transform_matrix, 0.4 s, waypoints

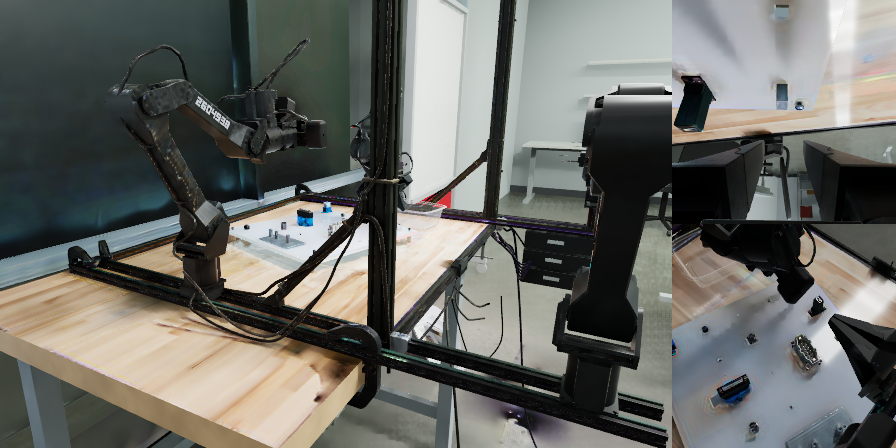R 351 173 93, 22 64 -73, -95 31 -2, 30. Camera 1508 627 375, -84 -47 -26, -49 87 0
matrix: -0.211 -0.951 0.224 0.351 -0.700 0.307 0.645 0.173 -0.682 -0.020 -0.731 0.093; gripper: 0.030

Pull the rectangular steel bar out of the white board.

matrix: -0.208 -0.957 0.203 0.354 -0.700 0.290 0.652 0.174 -0.683 -0.007 -0.730 0.041
